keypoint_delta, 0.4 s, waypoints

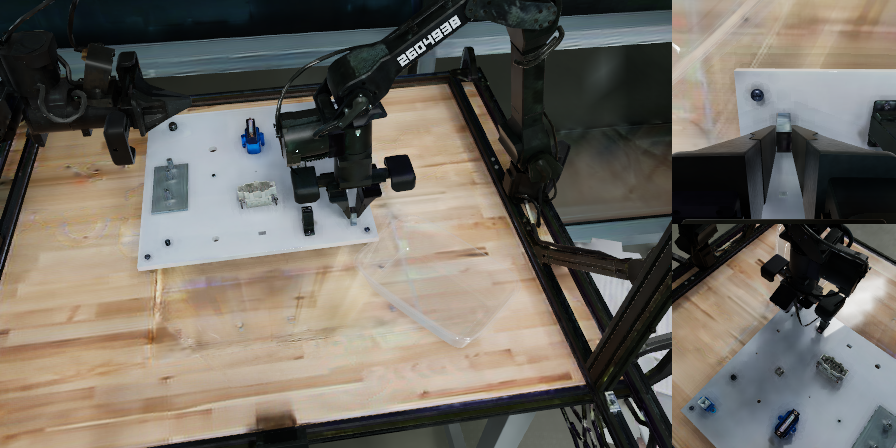R 25 704 669, 2 100 0, -99 2 -16, 10. Camera 759, 0 74 67, 100 0 0

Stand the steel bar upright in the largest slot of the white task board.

R500505500490500498509500502
